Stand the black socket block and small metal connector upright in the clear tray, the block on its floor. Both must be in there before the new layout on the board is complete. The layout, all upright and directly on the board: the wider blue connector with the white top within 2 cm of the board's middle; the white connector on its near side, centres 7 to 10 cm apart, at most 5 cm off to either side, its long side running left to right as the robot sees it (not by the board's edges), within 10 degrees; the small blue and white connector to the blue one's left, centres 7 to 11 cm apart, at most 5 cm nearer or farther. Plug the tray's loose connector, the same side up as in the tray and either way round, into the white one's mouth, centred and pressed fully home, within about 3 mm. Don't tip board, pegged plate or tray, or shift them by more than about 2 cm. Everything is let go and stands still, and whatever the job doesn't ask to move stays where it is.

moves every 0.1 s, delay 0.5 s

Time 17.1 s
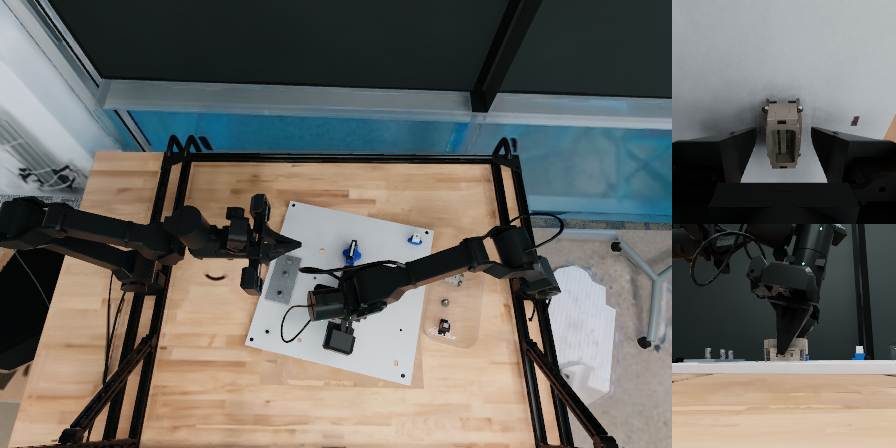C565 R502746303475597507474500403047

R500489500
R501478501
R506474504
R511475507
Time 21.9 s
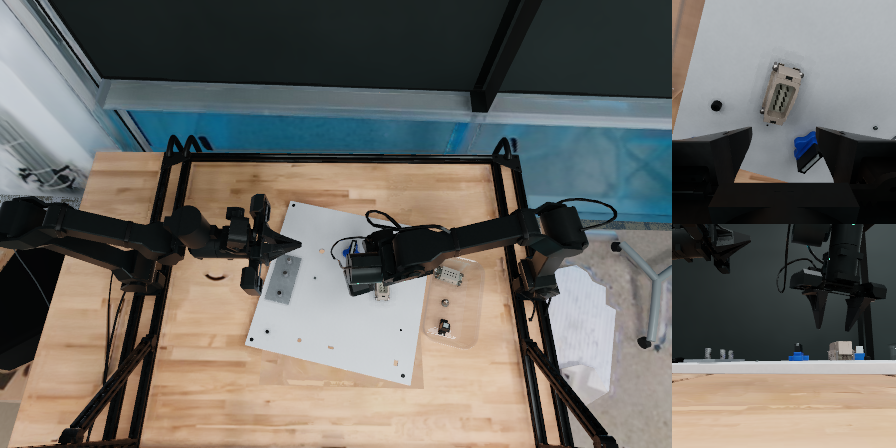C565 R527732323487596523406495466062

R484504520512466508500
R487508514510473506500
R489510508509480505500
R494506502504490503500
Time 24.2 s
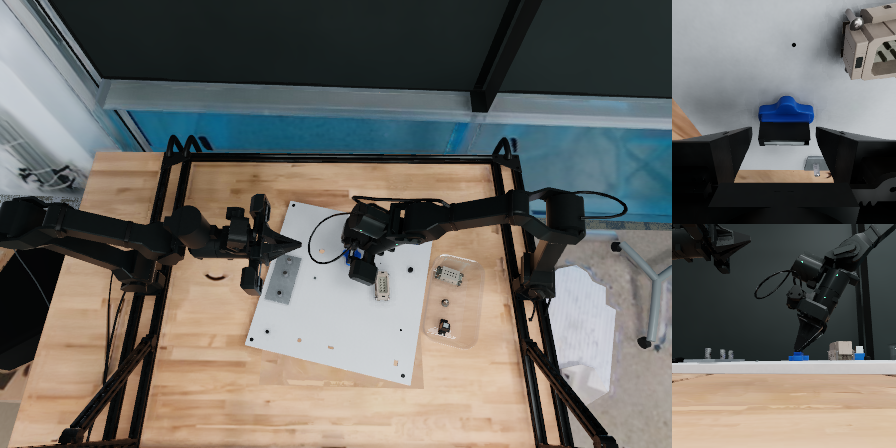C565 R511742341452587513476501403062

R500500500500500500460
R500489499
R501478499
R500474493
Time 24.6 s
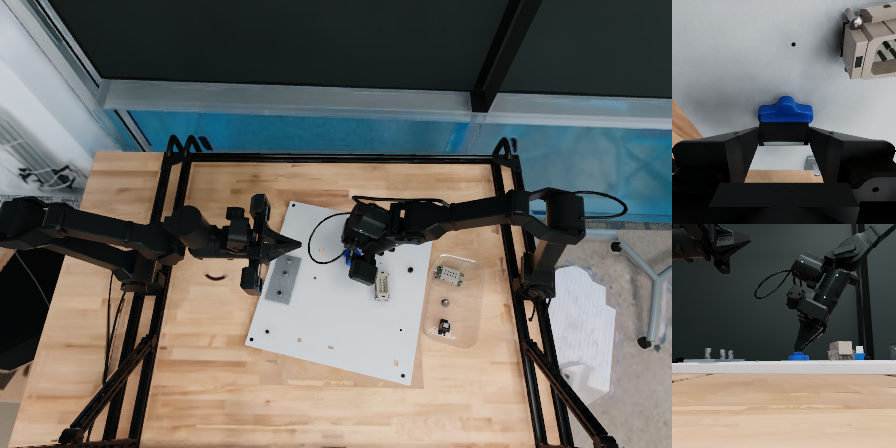C565 R511742341452587512476501403047

R499476487
R498486490
R500495497
hold
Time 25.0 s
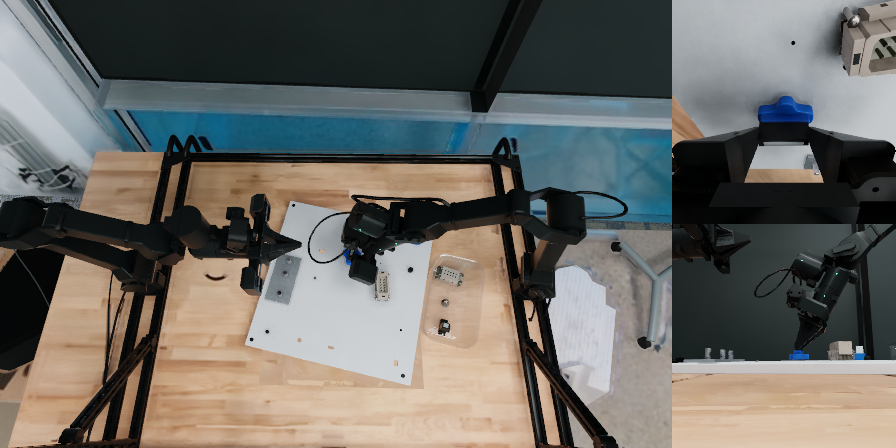C565 R511740341452587512477501403047

hold
hold
hold
R498503489
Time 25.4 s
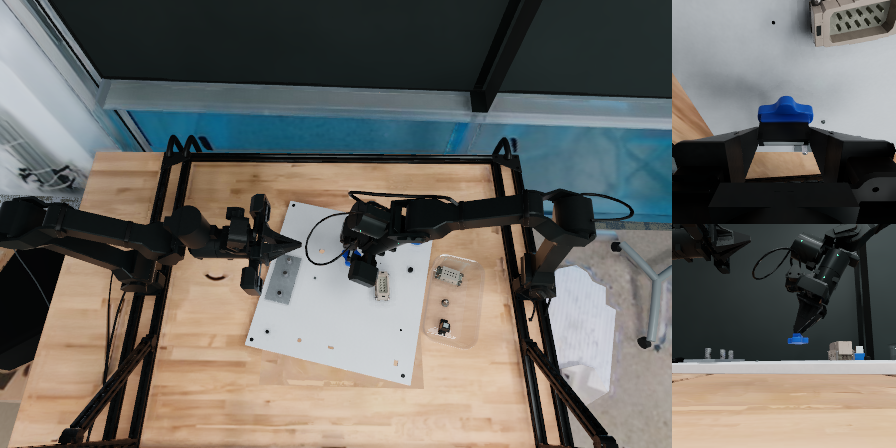C565 R510732337452587512477500403047

R496506477
R494511466
R494515461
R495516473
R497517486
R499515496
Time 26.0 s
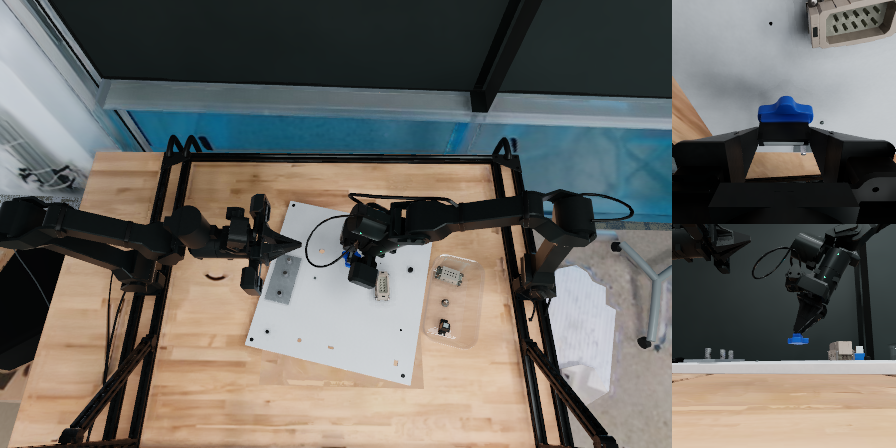C565 R510733335452587512477501403047

R499512499
R499506500
R500503501
hold
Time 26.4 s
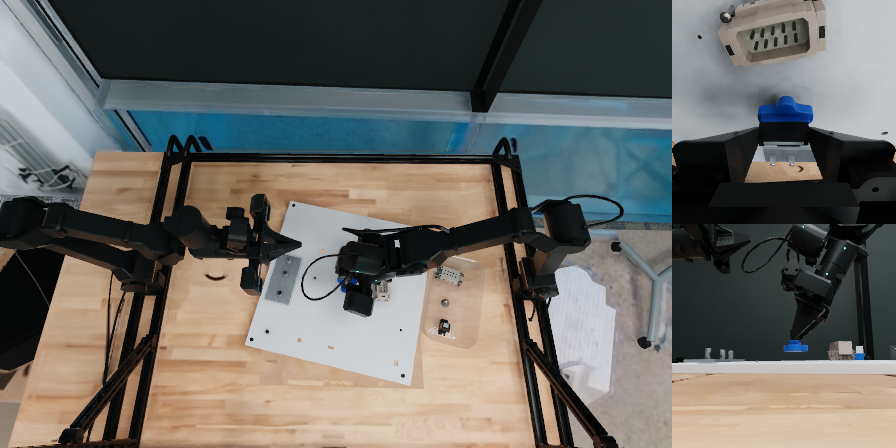C565 R507738323452587512477501403047

hold
hold
R500501500499500500514
R500500500499500500512
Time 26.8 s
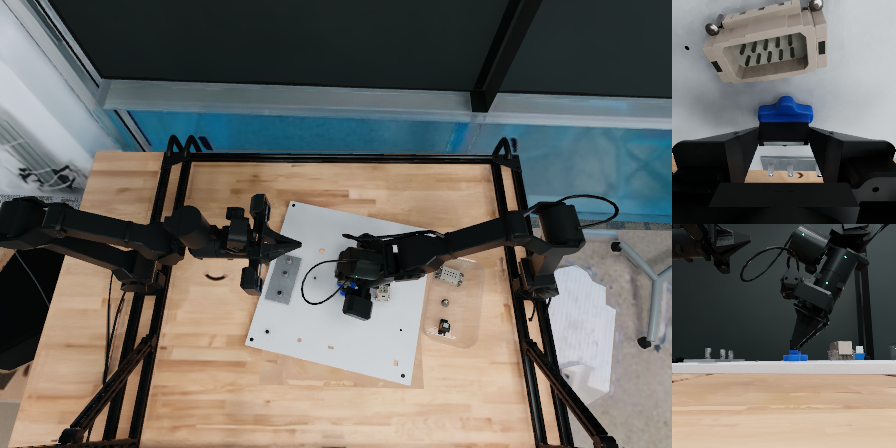C565 R507742322451587513477501403047

R501501500500500500510
hold
hold
hold
R500485500
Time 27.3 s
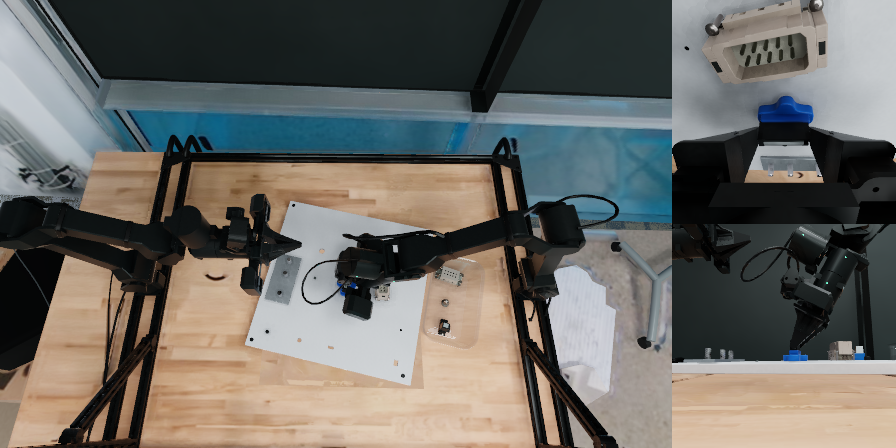C565 R507742322451586512477501403052

R501471501499500499500
R511459507499500497500
R522457512499499495500
R538467521499499494500
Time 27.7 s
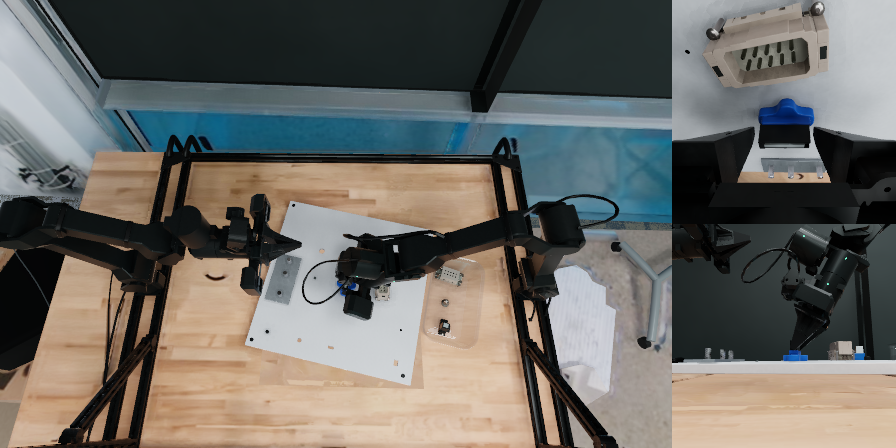C565 R507743322452587512477501403058

R549479528499499493500
R555493532500499492500
R557499532500498492500
R556504533499498493500
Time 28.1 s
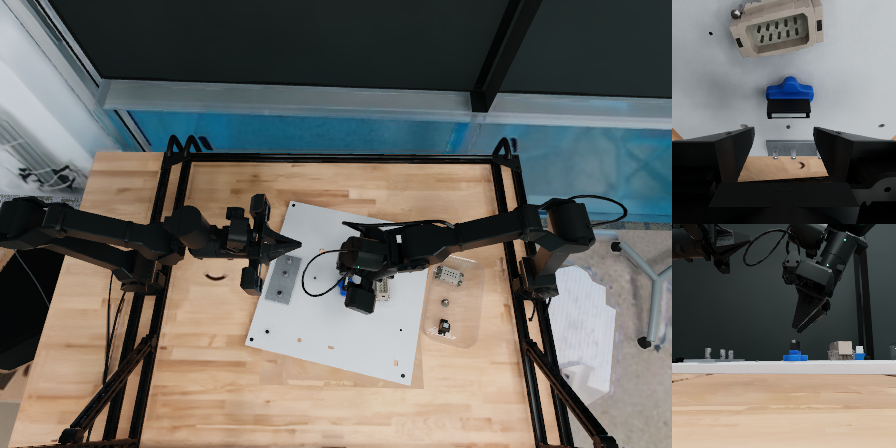C565 R510731324454588512476500403058

R556506533499498493500
R547516531499499493500
R538526527499499494500
R519531517499499495500
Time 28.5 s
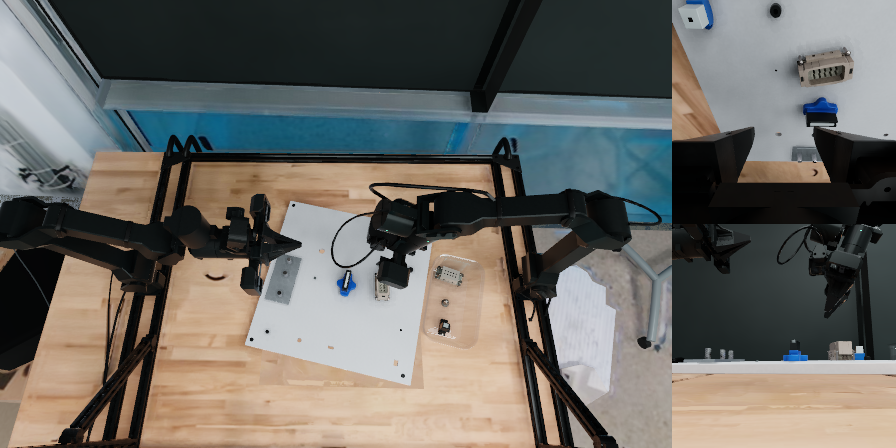C565 R529723334462592510478501403058

R505531509499499497500
R498518503
R500506501
hold
